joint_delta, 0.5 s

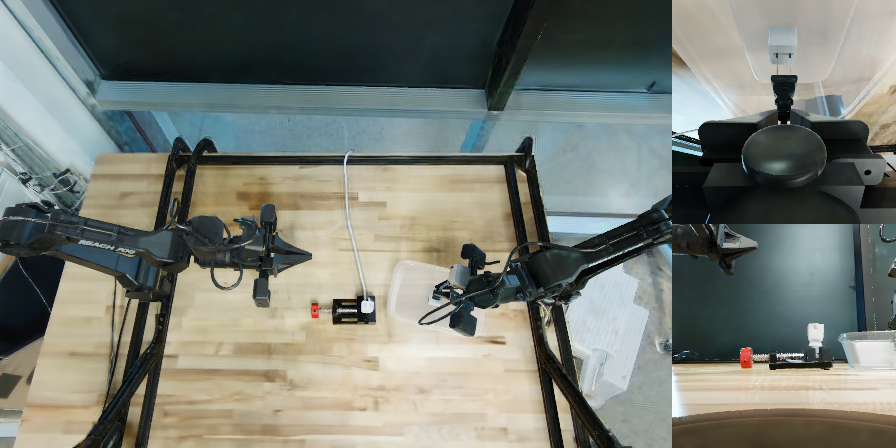R joints 18 56 24 -21 22 25, 258 18 86, 66 -17 -73, 25 97 1, 10. Camera 467 295 1034, 2 -42 -91, -100 -2 -2

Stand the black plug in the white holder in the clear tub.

R515494477521519512490
